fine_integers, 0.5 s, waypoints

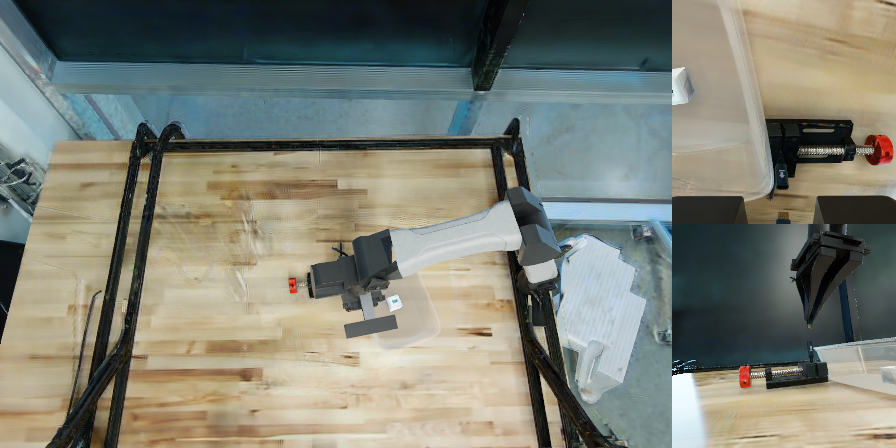R 413 -6 123, 12 -16 -98, 98 20 8, 8. Camera 440 313 1065, 0 -40 -92, -100 1 0
41294,-551,12349,18708,22788,-743,822

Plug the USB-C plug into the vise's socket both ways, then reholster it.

33829,3110,11416,16832,24095,-707,0
